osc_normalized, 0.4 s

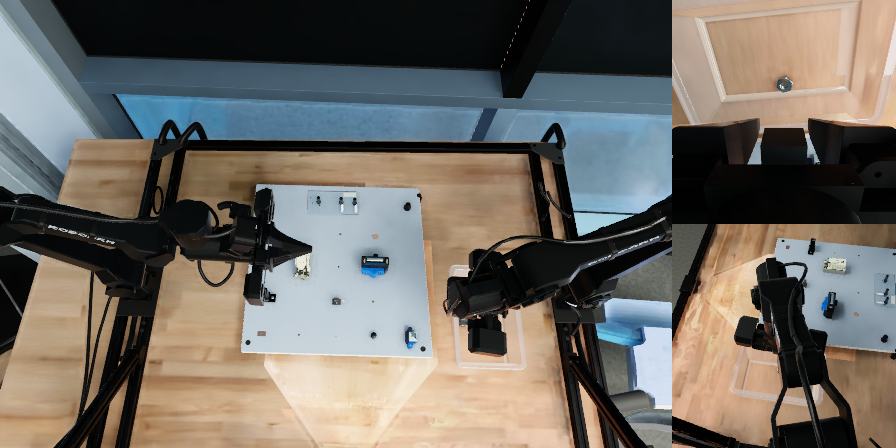R 228 58 94, 17 -2 -99, 9 100 0, 44. Camera 472 302 1004, 2 -42 -91, -100 -3 -1

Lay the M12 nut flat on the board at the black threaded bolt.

[-0.020, 0.009, -0.014, -0.009, 0.029, 0.004, -0.07]
